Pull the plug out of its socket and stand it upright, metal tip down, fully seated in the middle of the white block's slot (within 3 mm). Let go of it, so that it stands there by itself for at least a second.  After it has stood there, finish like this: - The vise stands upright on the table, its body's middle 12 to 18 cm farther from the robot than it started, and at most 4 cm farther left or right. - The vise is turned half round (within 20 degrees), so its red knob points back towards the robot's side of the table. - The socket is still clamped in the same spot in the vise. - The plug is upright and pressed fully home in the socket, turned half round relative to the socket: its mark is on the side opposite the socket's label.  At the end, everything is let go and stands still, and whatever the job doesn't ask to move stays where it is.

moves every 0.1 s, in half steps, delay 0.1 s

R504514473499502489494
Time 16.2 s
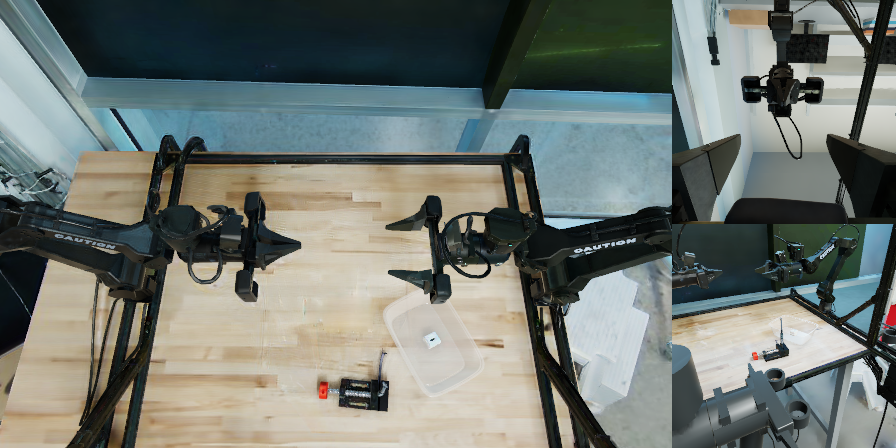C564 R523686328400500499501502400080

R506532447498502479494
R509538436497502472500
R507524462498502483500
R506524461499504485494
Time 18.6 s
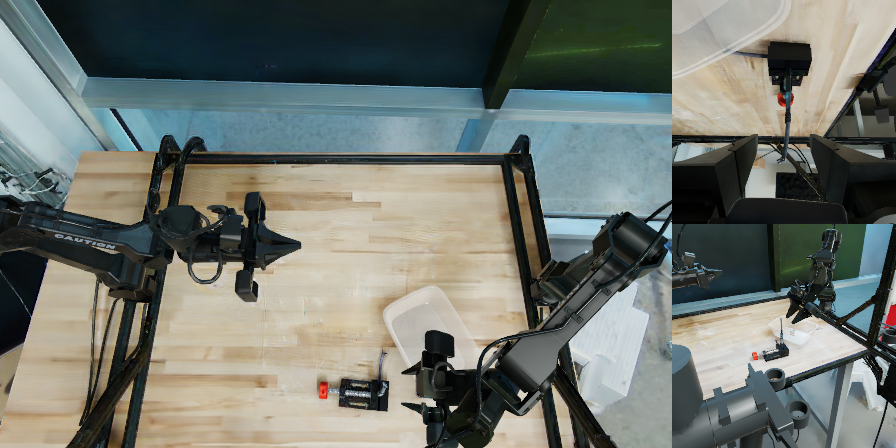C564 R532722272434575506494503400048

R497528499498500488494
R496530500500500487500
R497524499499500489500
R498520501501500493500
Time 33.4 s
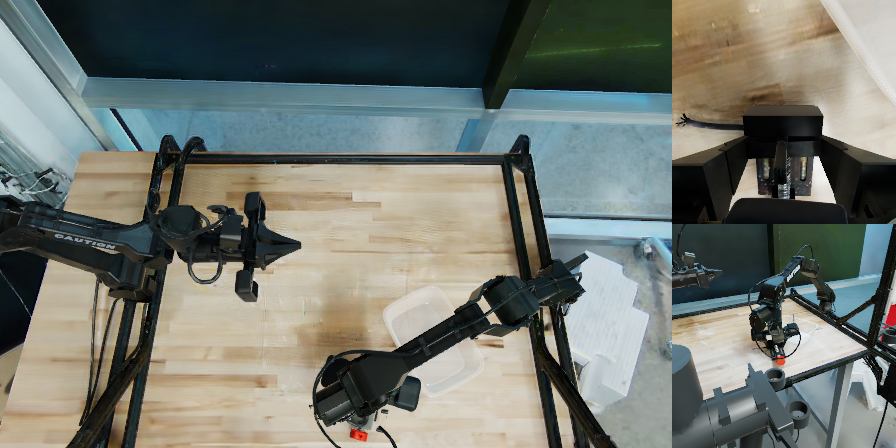C564 R518752279505599510599497485059

R498502501503432501490
R497504499502432499490
R497506499500434500490
R491508500501436502490
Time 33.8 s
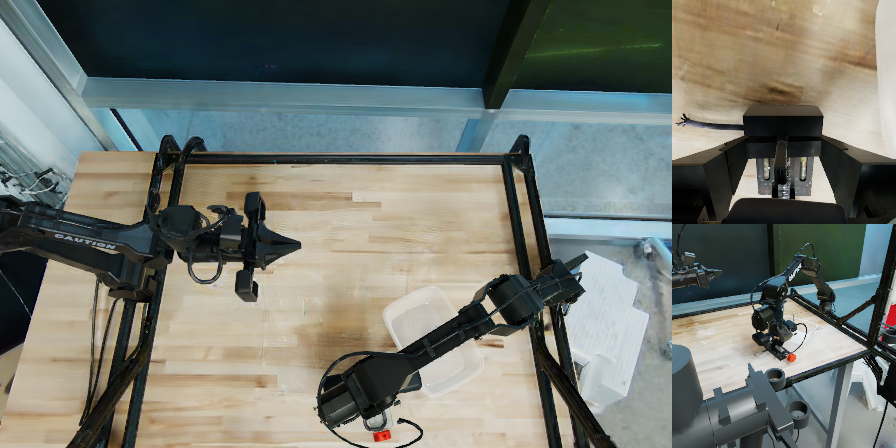C564 R518753279501599511595496531059

R484508499501436502490
R477506499503436501506
R471506501503438501500
R465504502505440504500
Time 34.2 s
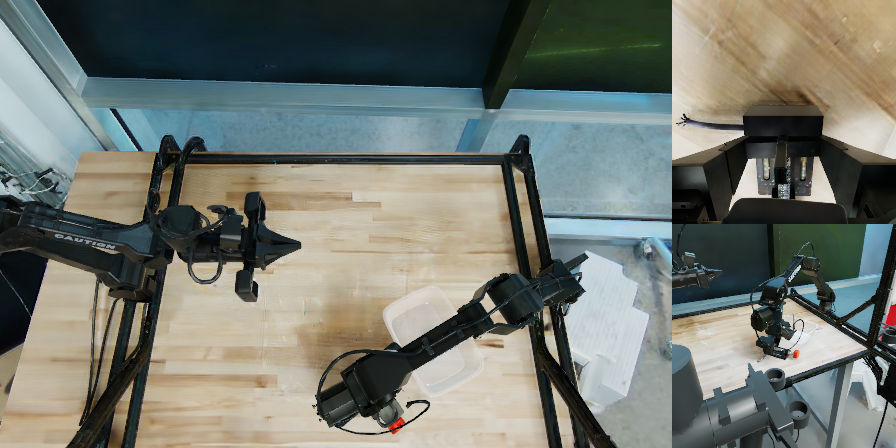C564 R514754279496599509572497569059

R460500501506442508500
R457502500508446511500
R454500502509448513500
R450502504507452514500
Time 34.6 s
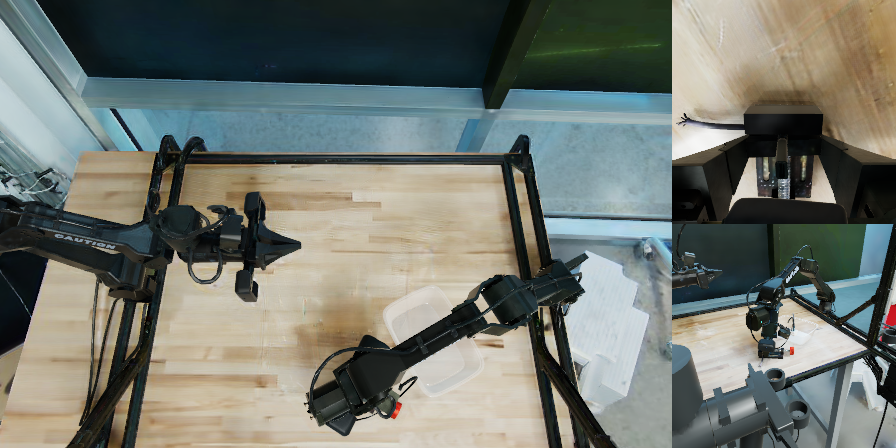C564 R505754278486599509541498591059

R449502502506454515500
R447500503504458516500
R448502500505462518500
R449500502505478518500
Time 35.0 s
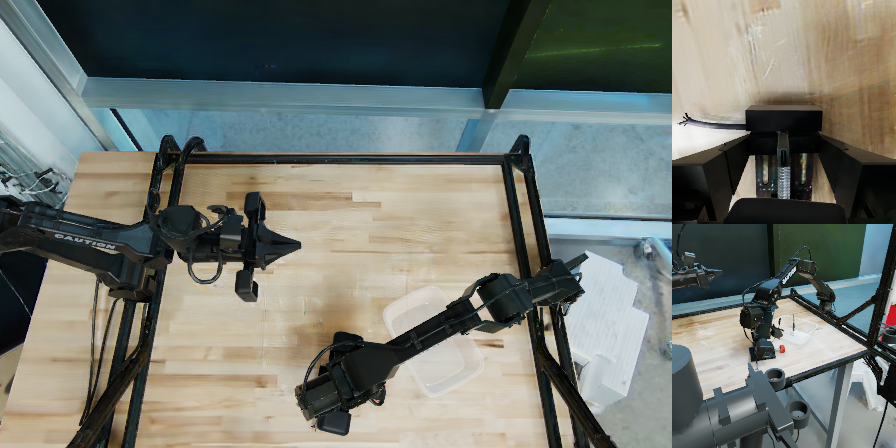C564 R496753278475597505516499599059

R451502501504492516500
R452502503503500514500
R452502503503500514500
R456502503503500514500
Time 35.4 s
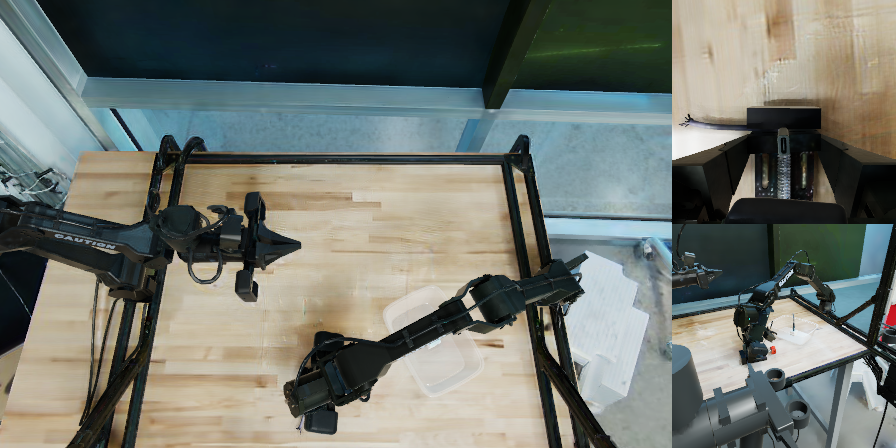C564 R486753278464593504509499600059

R458504502503500514500
R465504502503500514500
R468504503503500514500
R474506502502500512500
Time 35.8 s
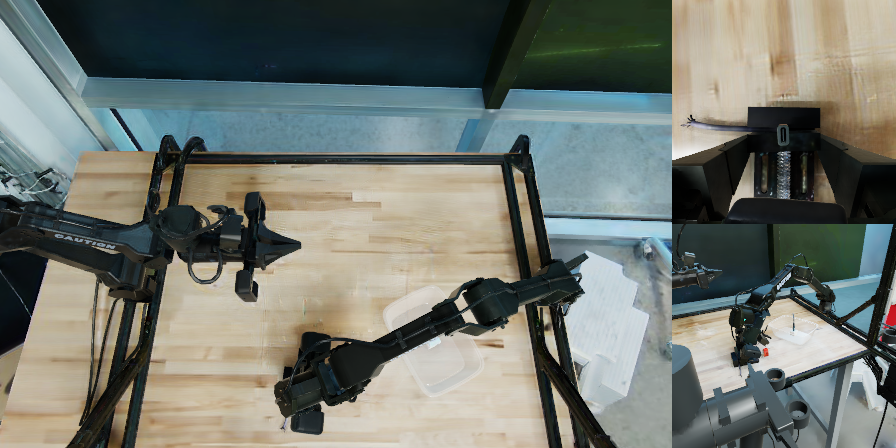C564 R478753278453588505509499600059

R480506501501500511500
R490508503
R498508501
R501508502
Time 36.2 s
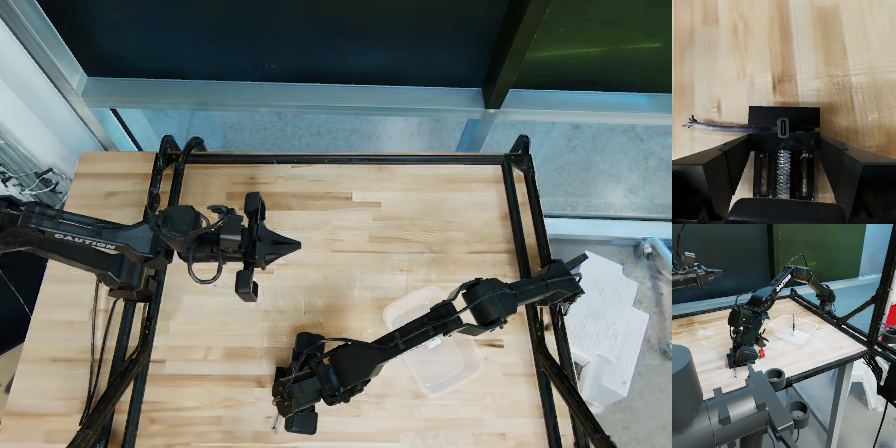C564 R475753278448585505509499600059

R504508503
R501506502
R503506501
R501506502
R501504502
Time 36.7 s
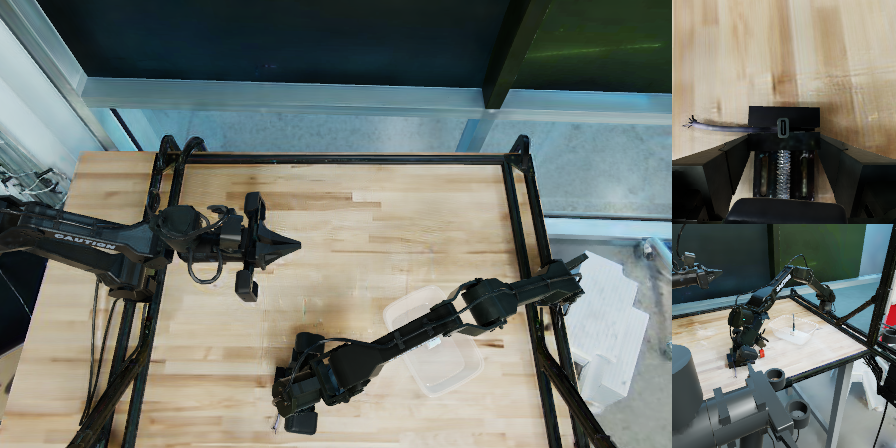C564 R475753278448585506509499600059

R503504501
hold
hold
hold
R500502500500500500521
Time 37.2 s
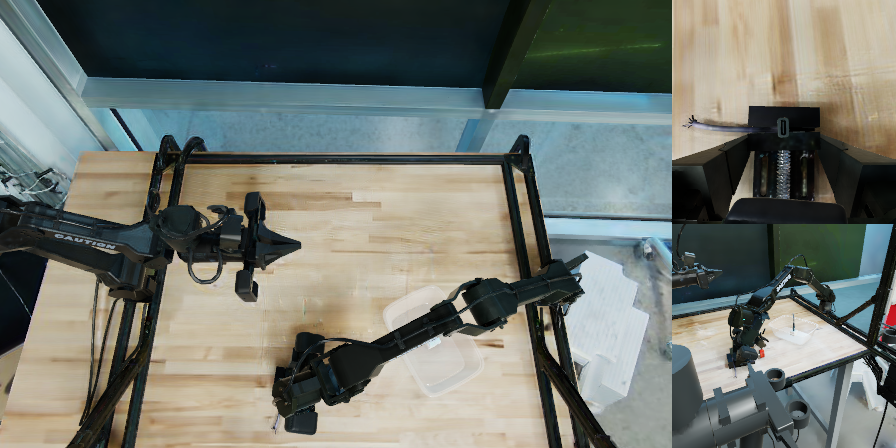C564 R475753278448585506509499600059

R500502500500500500521
R500500500500500500514
R496488497
R497490499
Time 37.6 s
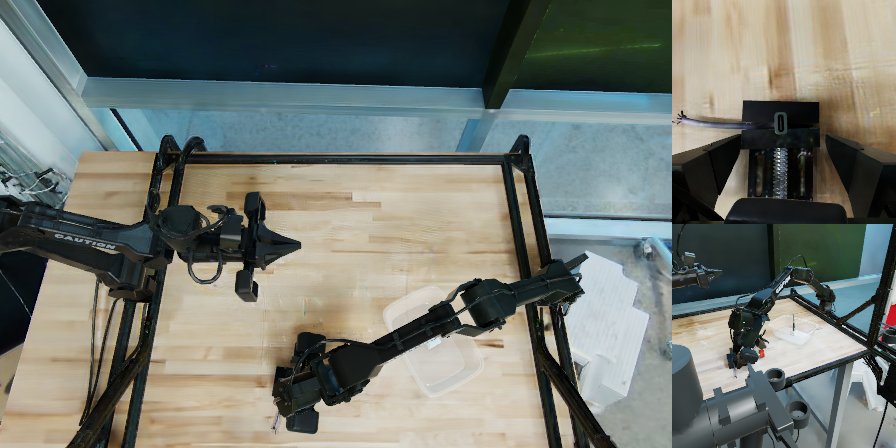C564 R475755279449586506509498600078

R497496499
hold
R521458498
R543420496
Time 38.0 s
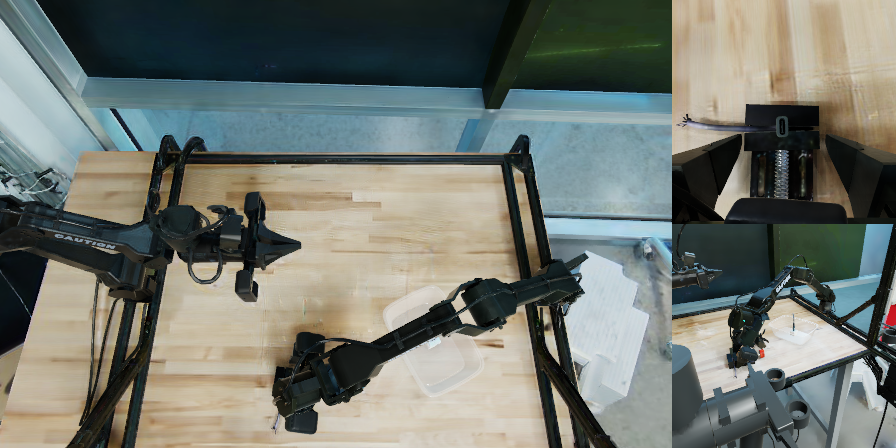C564 R476752279449586506509498600078

R564410502487516500500
R574420508475532500500
R580452519461548495494
R575470522455556496494
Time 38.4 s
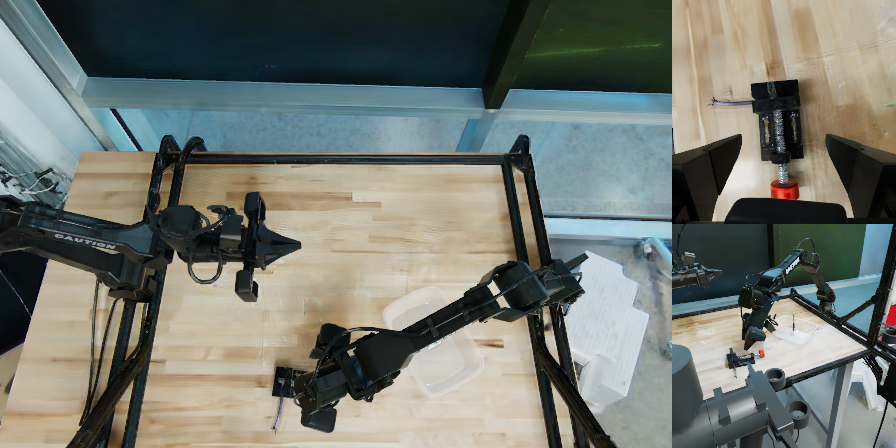C564 R487737280449586505524508597078

R574482524454560495492
R573480523456562494495
R575480522457560491494
R574482524457560491500
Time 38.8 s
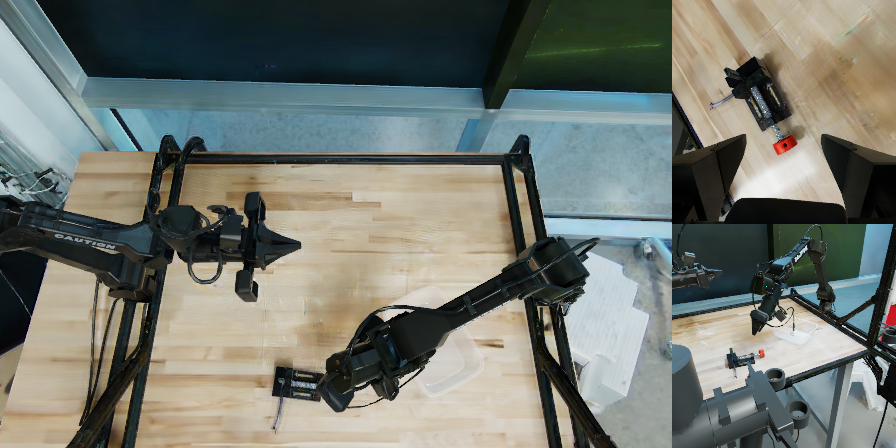C564 R504730285453588499565535568068

R574484524457562491493
R574484524457562491495
R576488524458562493493
R574492524459562495495
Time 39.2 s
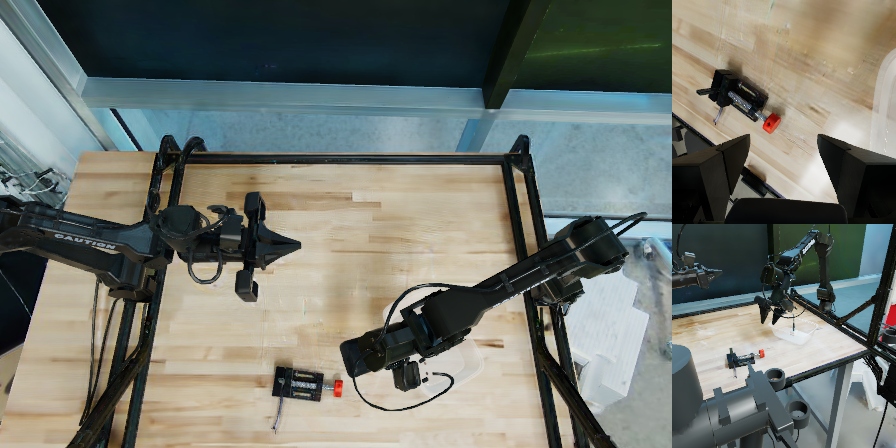C564 R519727291456589494587544522061

R575496526459560495494
R575500526457560496500
R574502524455560496494
R574504524455558496500
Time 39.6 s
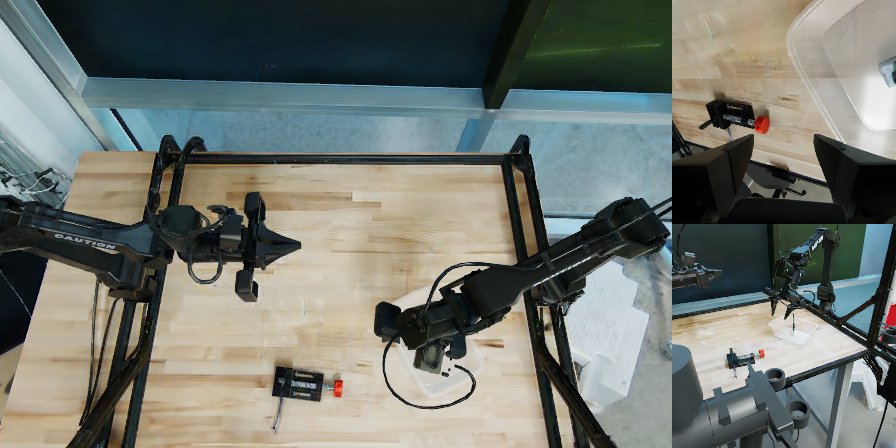C564 R533726296454588488586542471054

R577506525453558493494
R577504525452558491500
R574512524452556491494
R574520524450556490495
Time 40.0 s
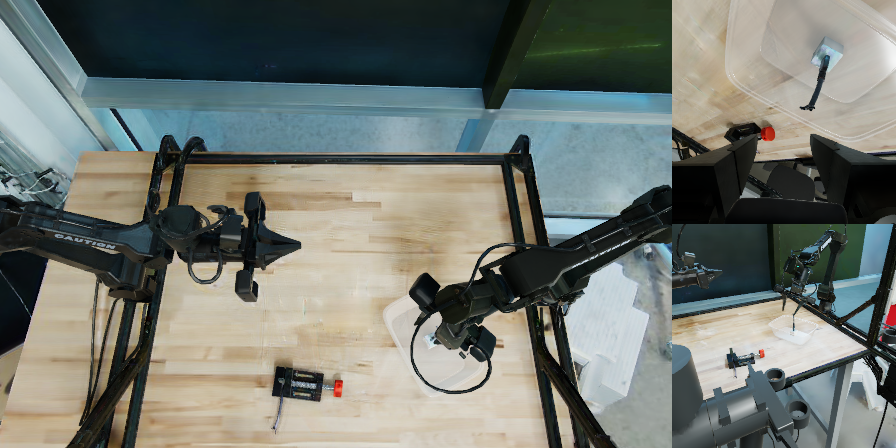C564 R548727301450585480567522429047

R555548519460544492494
R534570509470532495500
R517580502483520498500
R507580501488514499500
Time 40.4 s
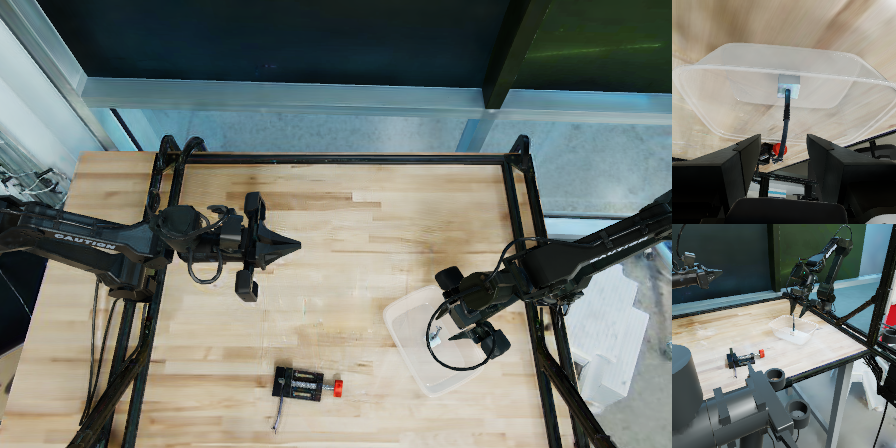C564 R557738304448581475546503411042

R504548500493506499500
R502516499
hold
hold
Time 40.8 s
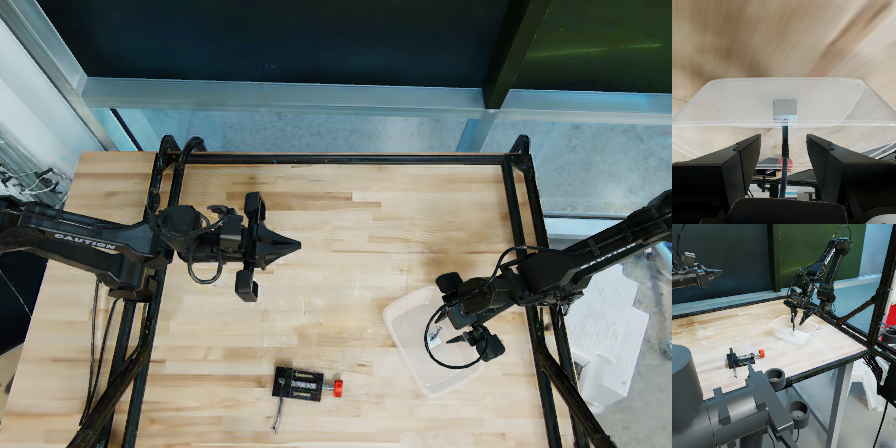C564 R557744304447581474544500410042

hold
hold
R487514493500500500482
R476528488500500500482
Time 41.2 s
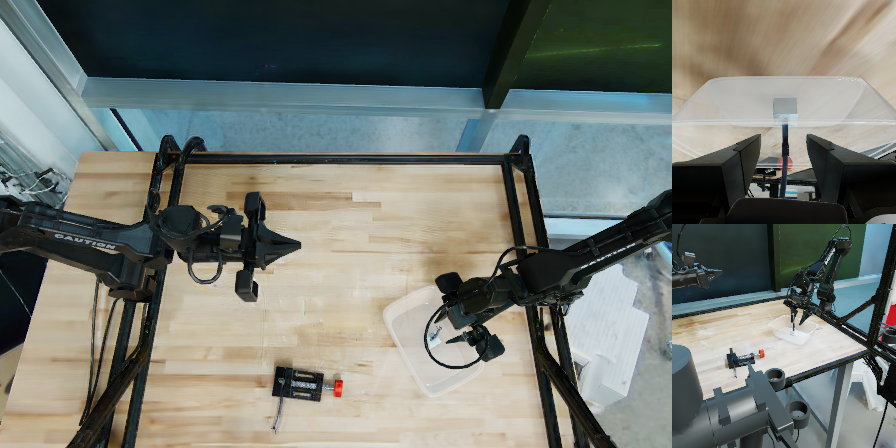C564 R557745303447581474544500410035

R479522491500500500489
R488510495500500500494
R491504496500500500495
R494500497500500500477
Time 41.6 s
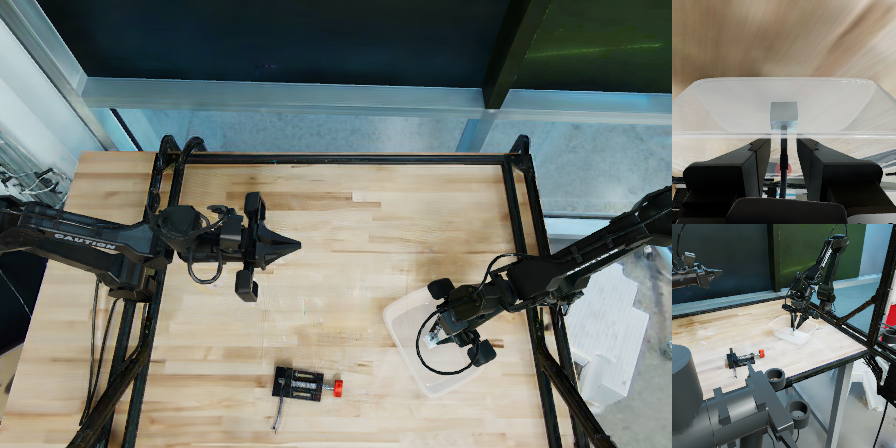C564 R553748302447581474545500411021

R497500499500502500479
R500500500500502500490
R500500500500500500495
R501502502500500500495
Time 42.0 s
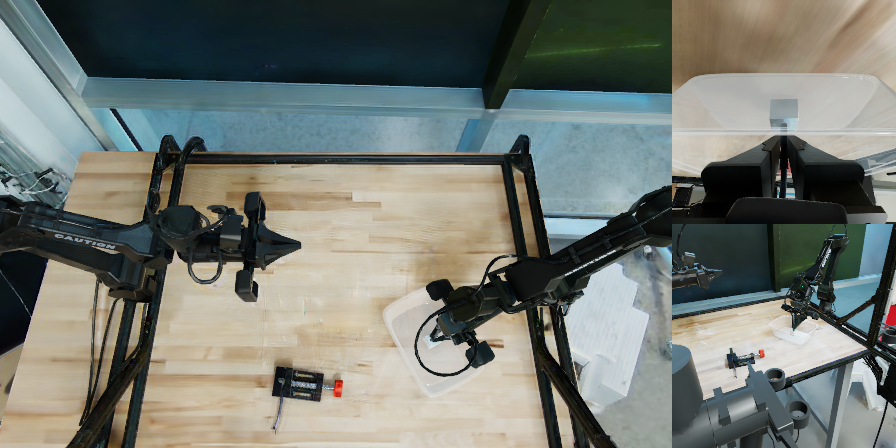C564 R553748301447581474544500410006

R501500502500500500495
R500492500
R500484500
R500466500
R500452500
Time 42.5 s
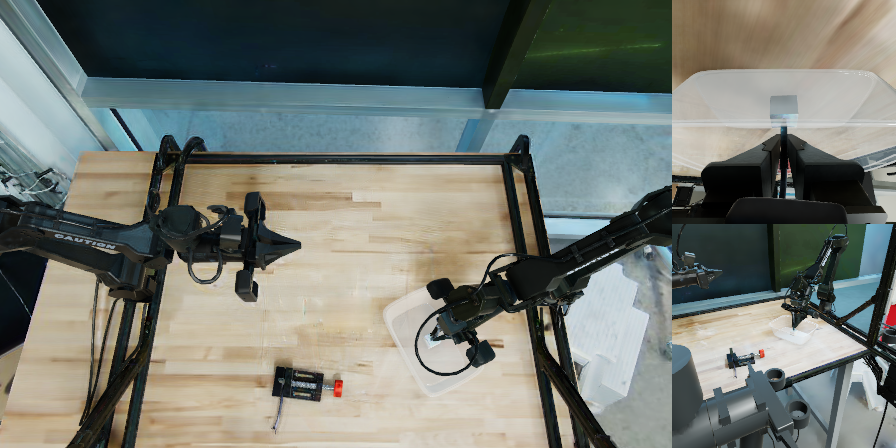C564 R553745302447581474544500410006

R500466500
R499488498
hold
hold
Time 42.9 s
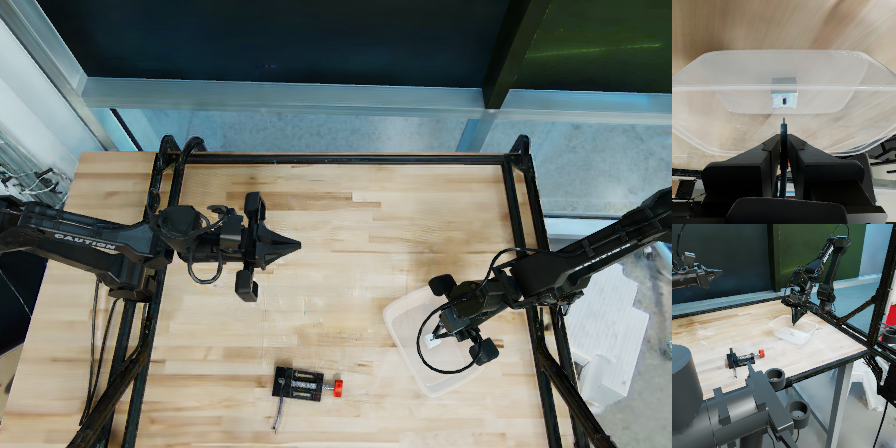C564 R553741302447581474544500410006

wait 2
R481462494500502500495
R460424489
R442436483501508502495
R434472483500514500495
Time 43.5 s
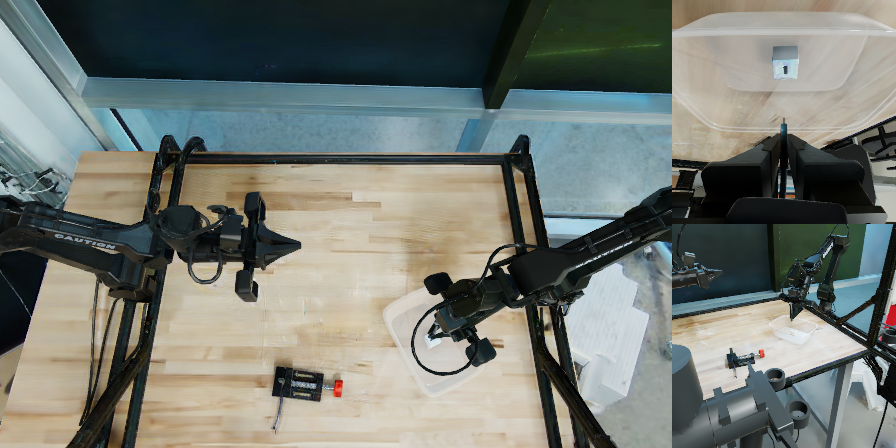C564 R546731299447581475543500410006

R435490480500516500495
R431490480499514503495
R431492480499514503495
R432492482500516500495
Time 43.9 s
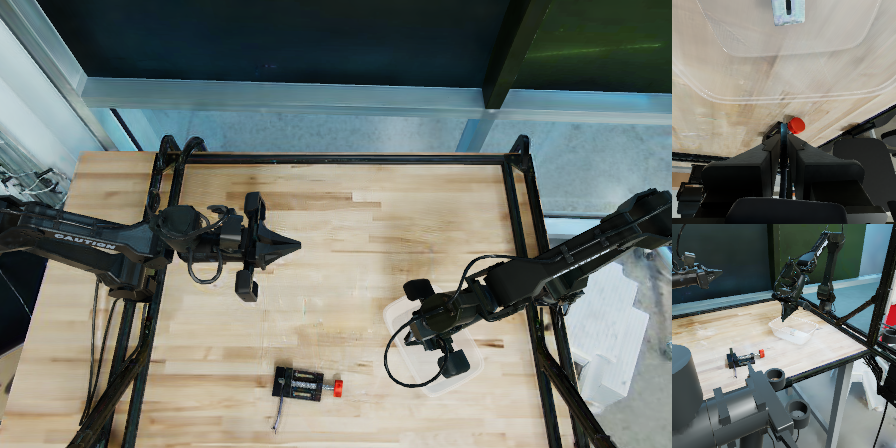C564 R532730295443580481533501406006

R432492479500516500495
R430494478501516502495
R432496479501514502495
R432494479498514501495
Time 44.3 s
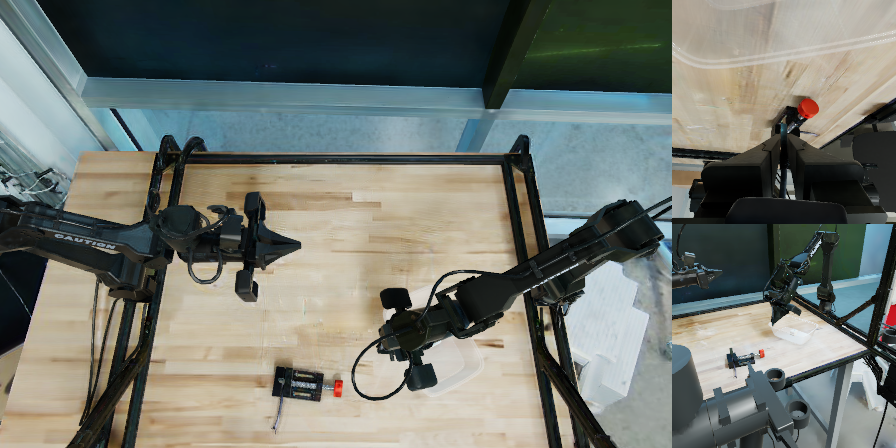C564 R519729291441580488522502403006

R431492480498514501495
R432492479498514501495
R432496479500516500495
R432496477501516502495
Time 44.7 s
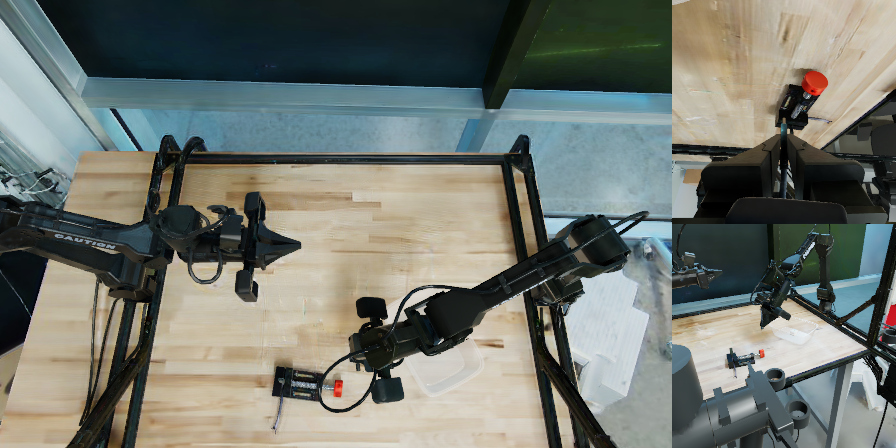C564 R507728287440580492514501401006

R432494479501514502495
R433494481500514500495
R431492480500514500495
R432494479501516502495
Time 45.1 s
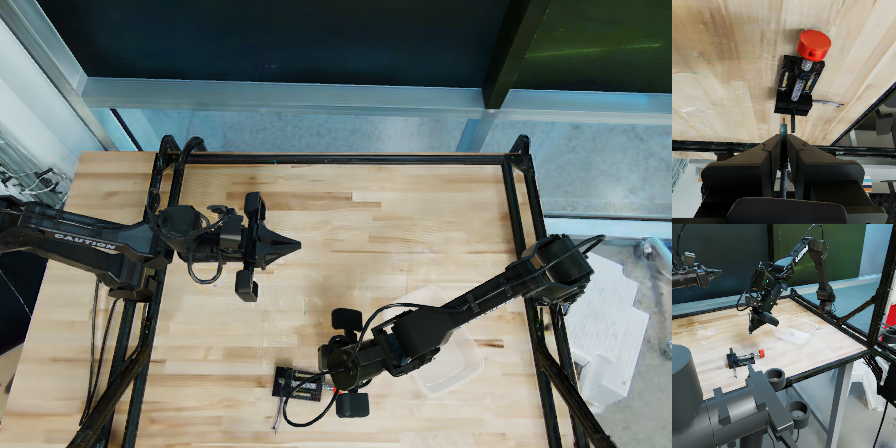C564 R491728283439580500502502400006

R439496482501512502495
R450500486500508500495
R460500492500506500495
R468502494500506500495
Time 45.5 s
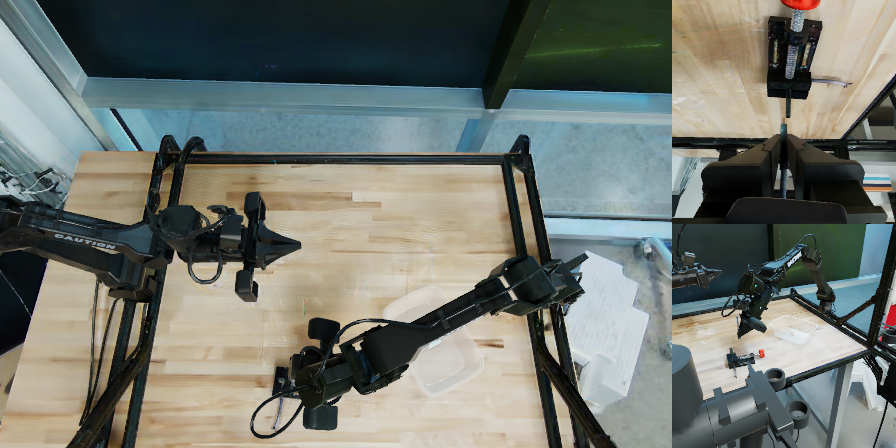C564 R481728280439579505496502400006

R479500495
R483504498
R484506499
R486506499
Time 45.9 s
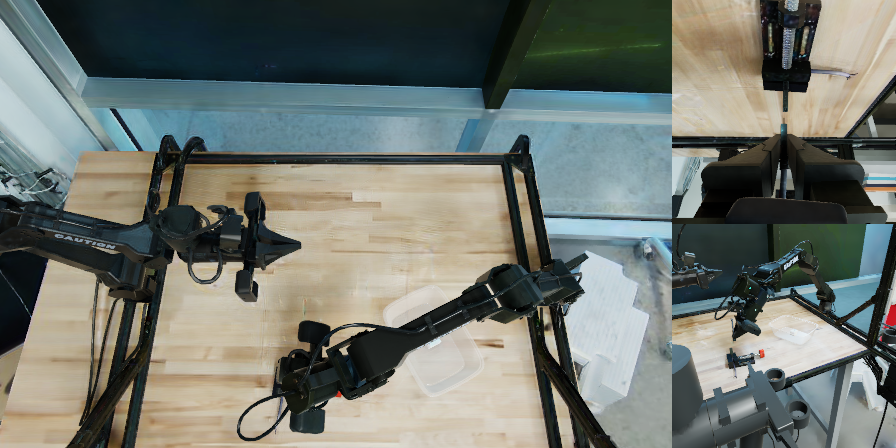C564 R477729279439579506494502400006

R488506499
R490504498
R490506498
R490506498
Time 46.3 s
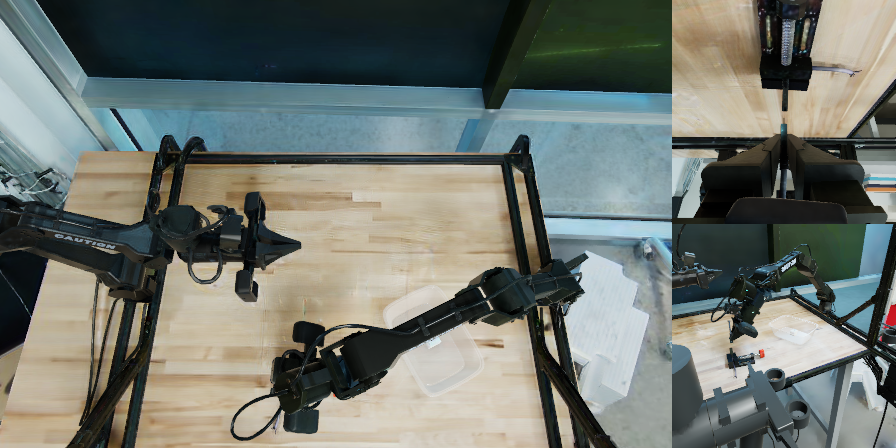C564 R474730279439579506494502400006

R491504500
R496502500
hold
hold
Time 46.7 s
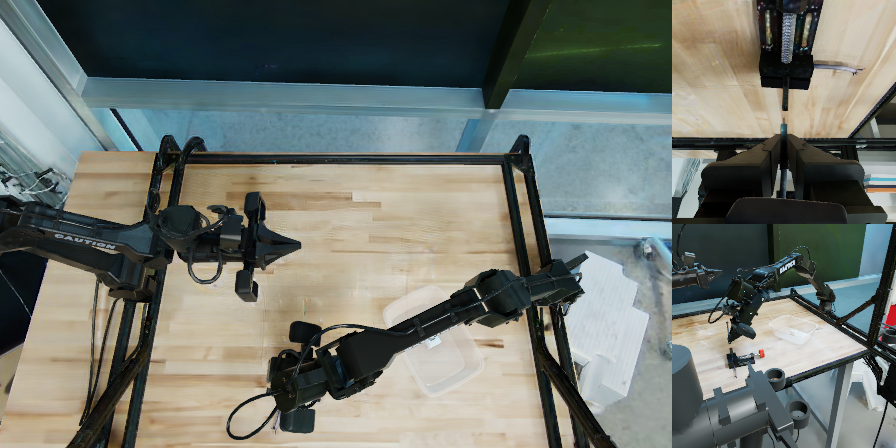C564 R473730279439579506493502400006

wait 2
R502506499
R502512499
R503512501
R500506500
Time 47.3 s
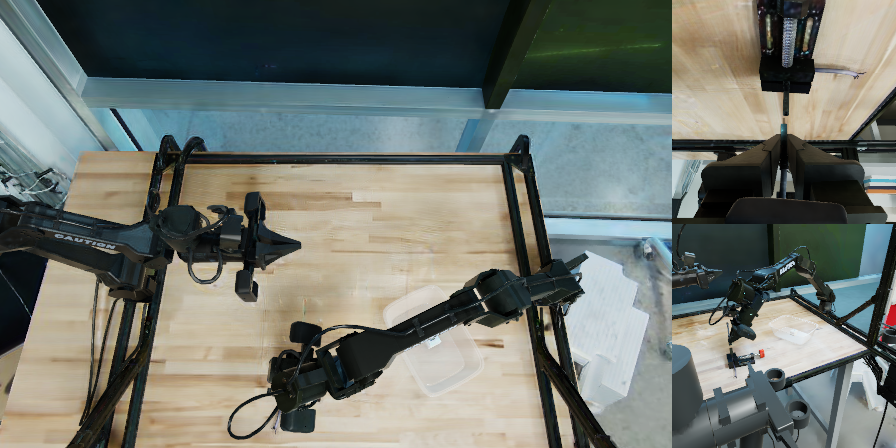C564 R473732279439579506493502400006

R500506500
R500508500
R500512500
R500512500
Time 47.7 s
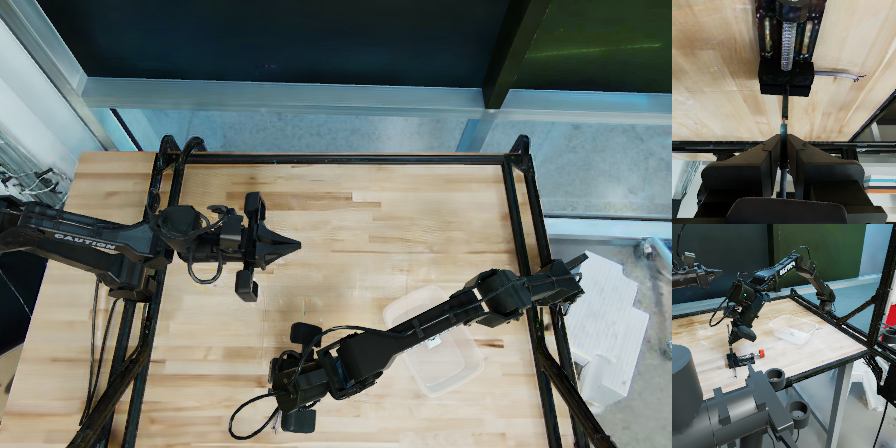C564 R473733279439579505494502400006

R502514499
R500514500
R501514502
R502516504
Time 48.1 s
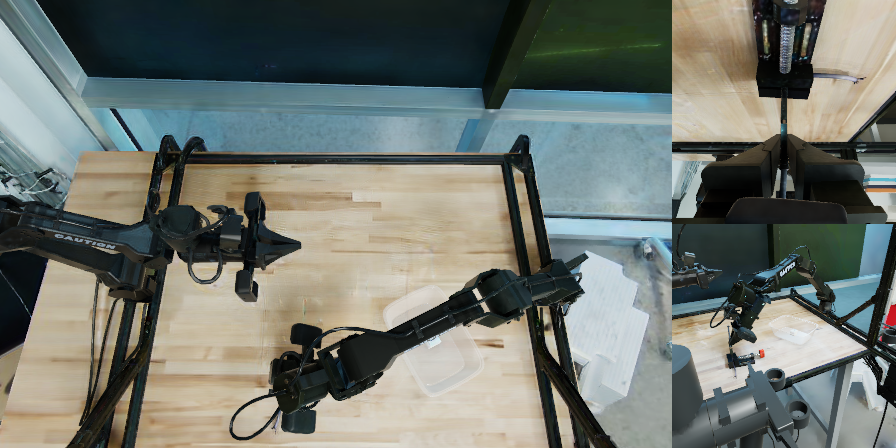C564 R473735279439579505494502400006

R503514501
R503508501
R503508501
R500508500
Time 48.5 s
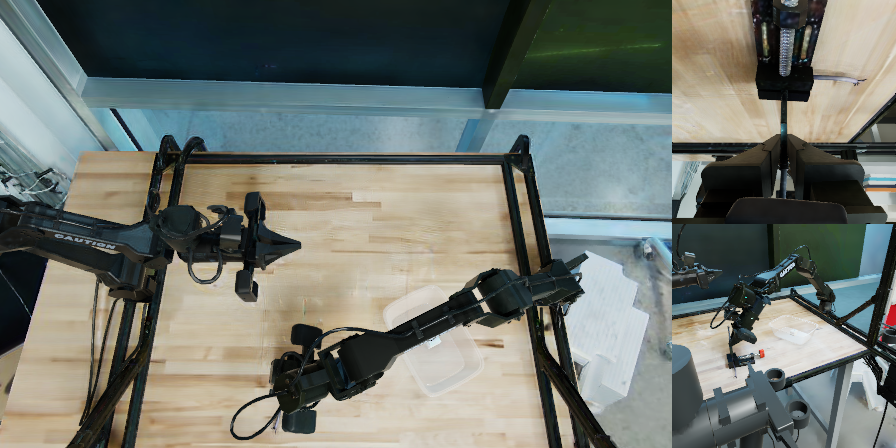C564 R473735279438578505494502400006

R500506500
R503506501
R503504501
hold
hold
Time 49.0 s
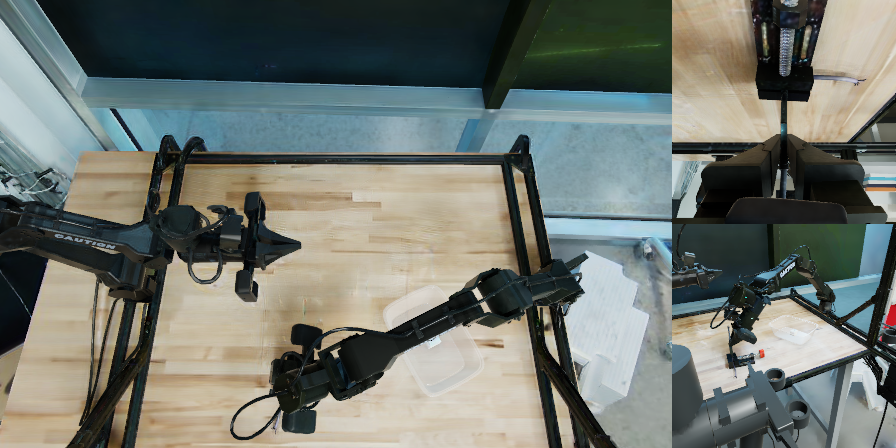C564 R473735279438578505494502400006

hold
R500502500500502500527
R500502500500502500527
R500504500499500498520
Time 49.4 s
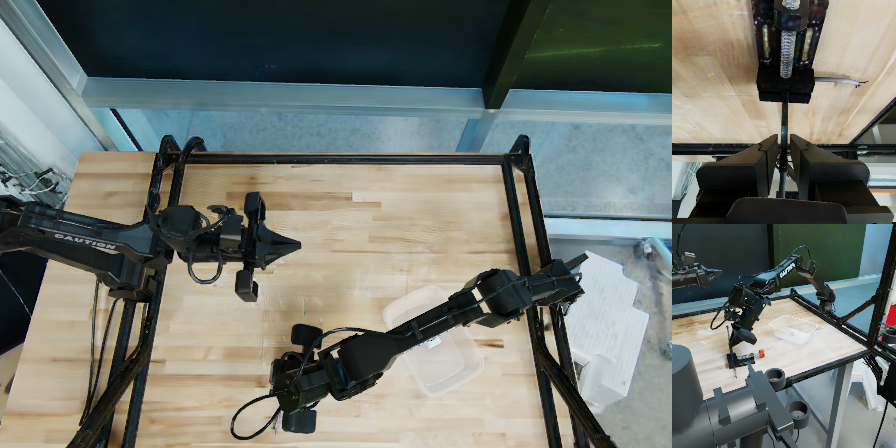C564 R474738279440580506493503400027

R497492499
R496490497
hold
hold
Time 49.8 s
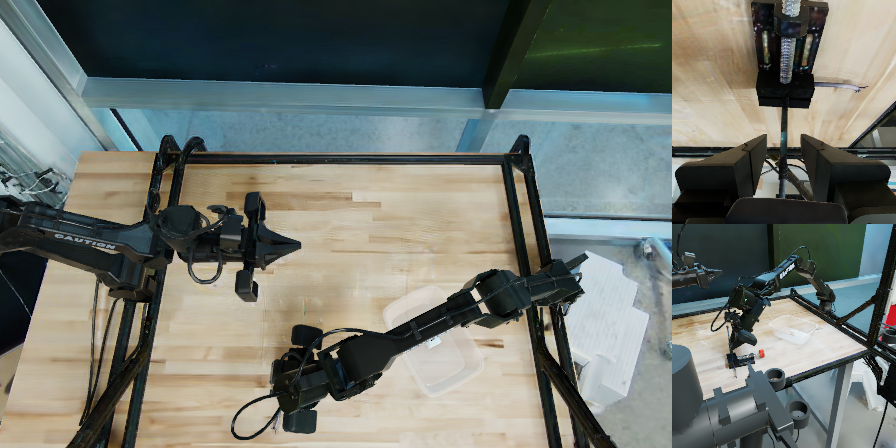C564 R474737279439579505494502400031

R524480499
R550458496
R563450496
R563448494
